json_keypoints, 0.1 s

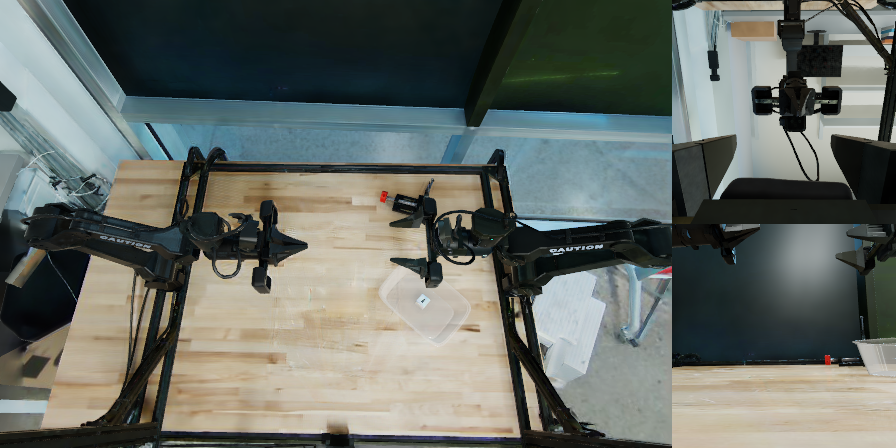R 350 -22 269, 100 -3 -4, 3 100 0, 76. Camera 473 298 1041, 0 -43 -91, -100 -1 0
{"arm": {"points": [229.8, -19.4, 273.3, 348.5, -70.3, 268.7, 350.9, 25.5, 269.0]}}

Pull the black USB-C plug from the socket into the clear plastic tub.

{"arm": {"points": [208.5, -37.4, 265.5, 325.4, -88.2, 253.5, 330.0, 1.3, 254.3]}}
